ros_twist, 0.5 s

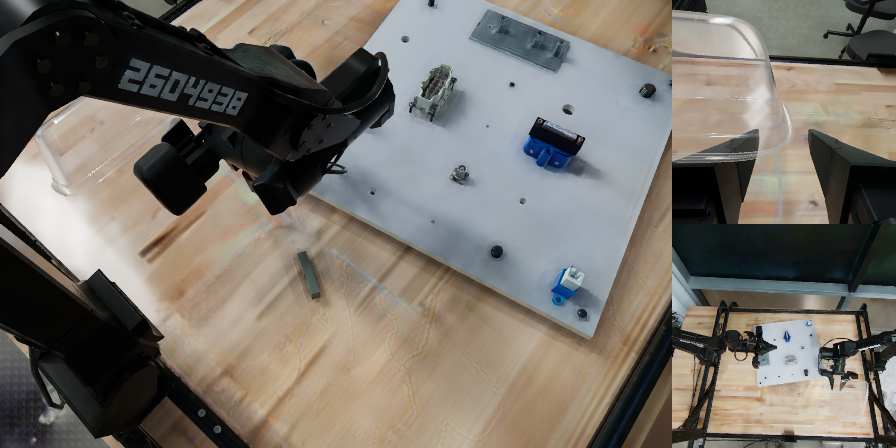R 234 142 103, 7 88 -47, 99 -3 10, 38. Camera 53 -202 551, 35 29 -89, 65 -76 1

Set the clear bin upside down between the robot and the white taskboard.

twist: {linear: {x: -0.015, y: -0.082, z: -0.037}, angular: {x: -0.46, y: 0.35, z: -0.44}}
gripper: {position: 0.046}
